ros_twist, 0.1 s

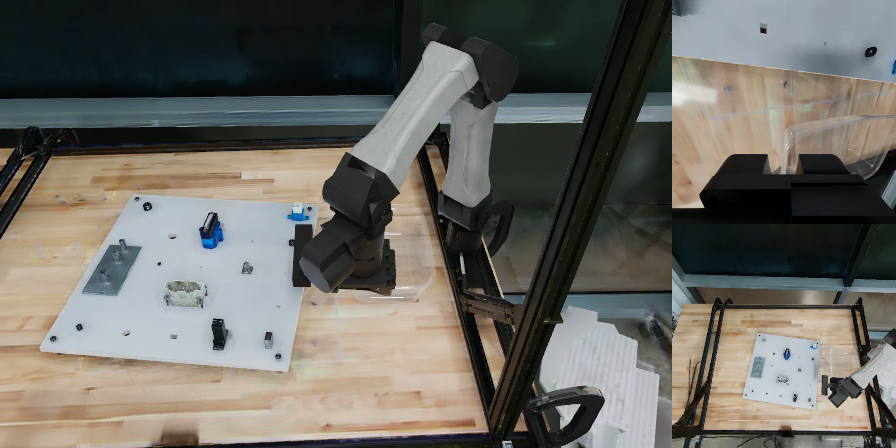R 157 142 59, -1 -27 -96, -5 -96 27, 6. Camera 260 744 727, -3 -75 -66, -100 4 0

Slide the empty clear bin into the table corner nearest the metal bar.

twist: {linear: {x: 0.003, y: 0.095, z: -0.004}, angular: {x: 0.03, y: -0.02, z: 0.04}}
gripper: {position: 0.001}
